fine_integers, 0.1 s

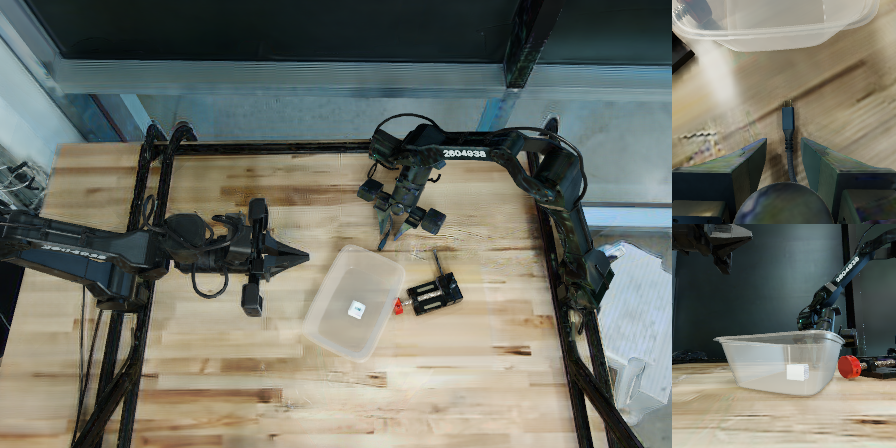R 372 -143 20, 28 49 -82, 87 -50 0, 29. Camera 473 292 1043, 2 -41 -91, -100 0 -2
37246,-14257,1986,-23760,-13665,-7391,2911

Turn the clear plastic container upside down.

37103,-14464,4184,-23729,-13751,-7464,2956
